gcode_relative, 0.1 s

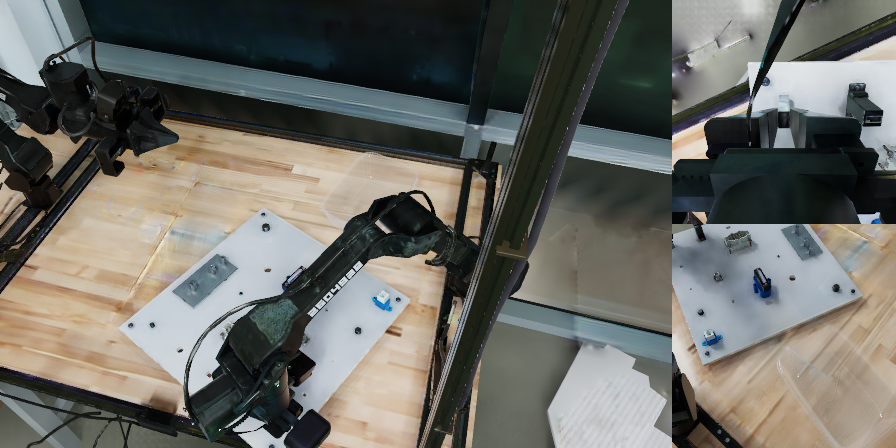R 260 352 66, 4 0 -100, 91 -41 4, 10. Camera 76 640 905, 17 -63 -76, -97 -26 -1

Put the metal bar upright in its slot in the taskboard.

G91 G1 X1.1 Y0.3 Z-0.9 A-0.3 B0.5 C-0.2 S0.0
